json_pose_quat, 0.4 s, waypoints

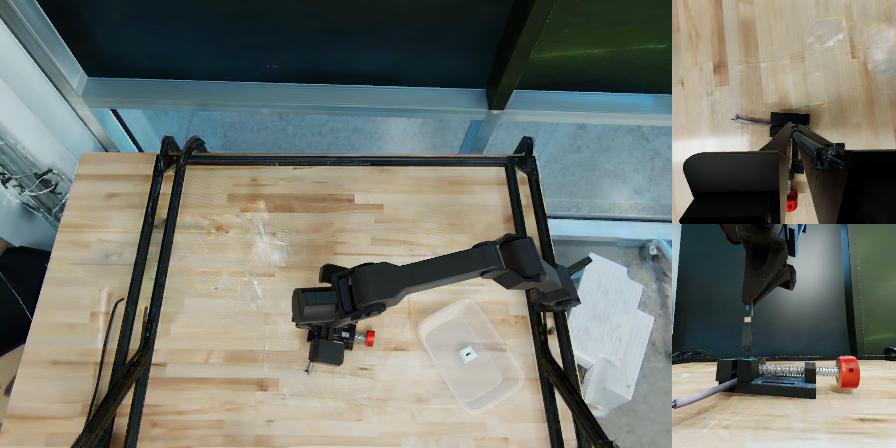R 510 82 114, 39 -3 -92, -9 -100 0, 5. Camera 469 306 1045, 1 -43 -90, -100 -2 0
{"arm": {"position": [0.510, 0.082, 0.114], "rotation": [0.008, 0.979, -0.045, 0.198], "gripper": 0.005}}

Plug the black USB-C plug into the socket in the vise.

{"arm": {"position": [0.510, 0.082, 0.109], "rotation": [0.008, 0.979, -0.044, 0.198], "gripper": 0.000}}
